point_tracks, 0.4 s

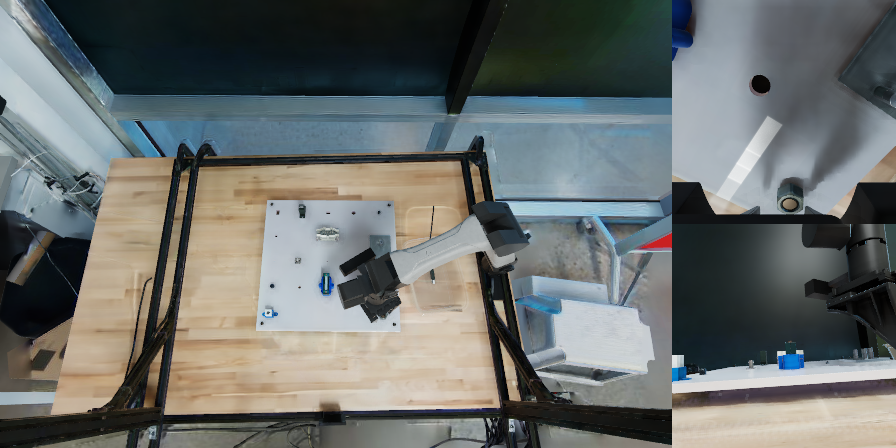R 120 237 1009, -1 40 92, 85 -48 22, 39. Camera 1078, -1 -39 -92
0: (388.3, 306.1, 0.899)
1: (372.8, 321.6, 1.003)
2: (391.5, 309.6, 1.015)

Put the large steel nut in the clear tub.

0: (389.2, 306.5, 0.909)
1: (374.9, 321.4, 1.014)
2: (393.4, 309.6, 1.025)
